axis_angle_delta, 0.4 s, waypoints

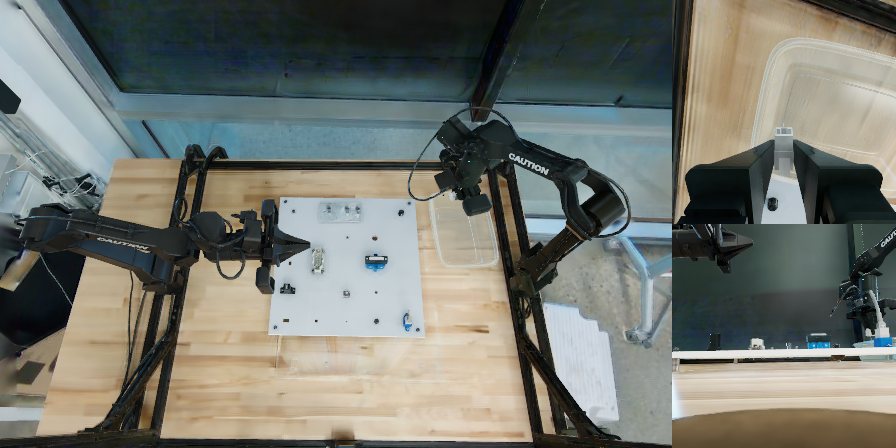R 165 -223 101, 1 0 -100, -29 96 0, 15. Camera 474 304 1031, 1 -43 -91, -100 -1 0

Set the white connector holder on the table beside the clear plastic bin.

position: 1.2 -8.1 -0.7; rotation: -0.02 0.01 -1.00 14.1; gripper: 0.0
